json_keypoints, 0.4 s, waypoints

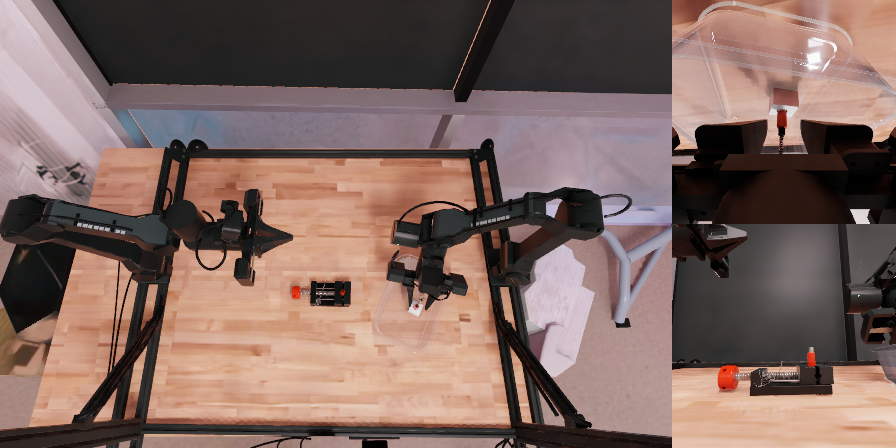R 238 83 42, 14 69 -71, -98 20 0, 36. Camera 468 303 1025, -3 -40 -92, -100 0 3
{"arm": {"points": [220.3, -0.5, 127.2, 264.8, 77.0, 42.4, 210.3, 88.0, 42.1]}}

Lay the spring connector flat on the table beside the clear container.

{"arm": {"points": [221.2, 1.7, 125.0, 248.4, 82.6, 40.0, 228.8, 86.7, 40.0]}}
